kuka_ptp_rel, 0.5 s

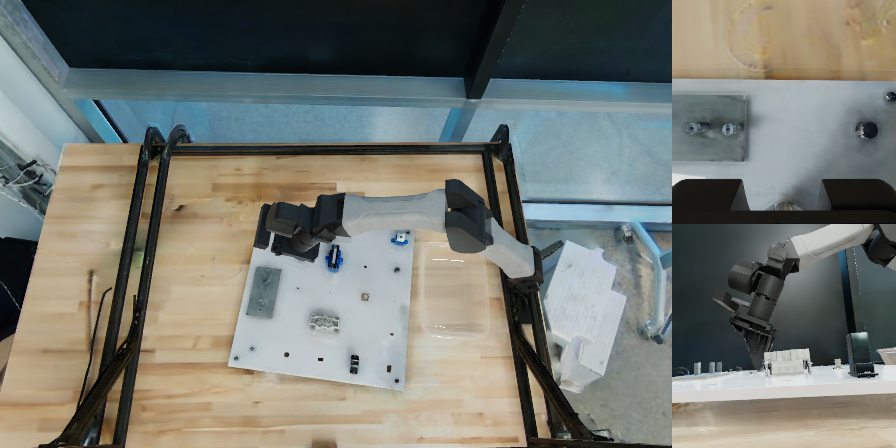R joints -6 134 115 -46 0 1, 514 -53 46, 42 -4 -91, -12 -99 -1, 13. Camera 454 310 1070, -2 -40 -92, -100 0 2

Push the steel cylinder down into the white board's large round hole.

PTP_REL {A1 -0.02, A2 -3.01, A3 -7.40, A4 7.22, A5 -0.07, A6 0.00}
GRIP(0.0)
